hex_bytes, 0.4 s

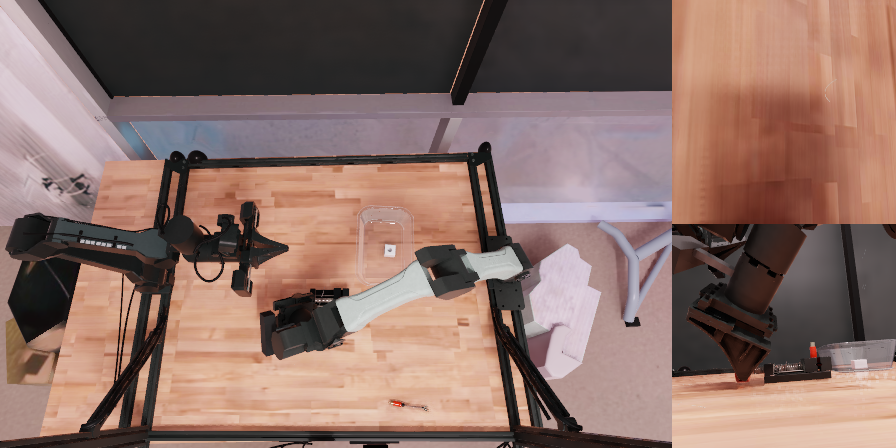R -94 1037 233, -54 69 48, -1 -58 82, 43. Camera 1067, 0 92 40, 100 0 0

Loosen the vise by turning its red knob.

8007FB7FC8028088026A2
